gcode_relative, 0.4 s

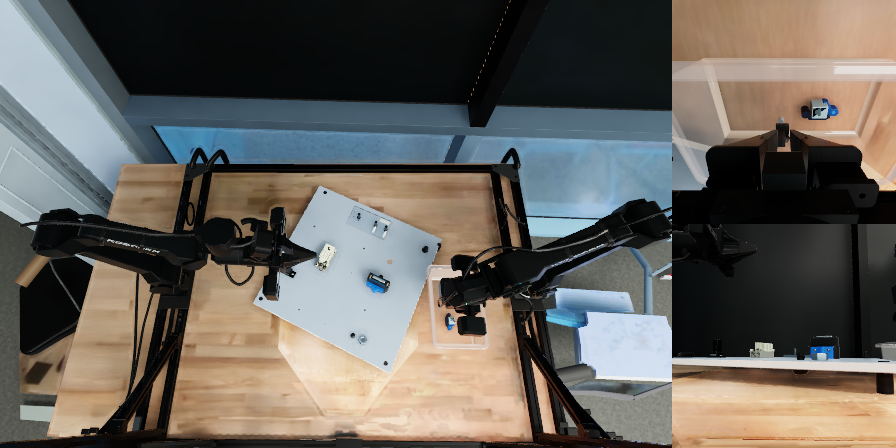R 196 48 54, 26 0 -96, 0 100 0, 11. Camera 473 305 1056, 2 -42 -91, -100 -2 -1

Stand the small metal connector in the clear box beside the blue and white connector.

G91 G1 X0.6 Y-0.6 Z-23.4 A0.1 B-0.6 C0.6 S0.0
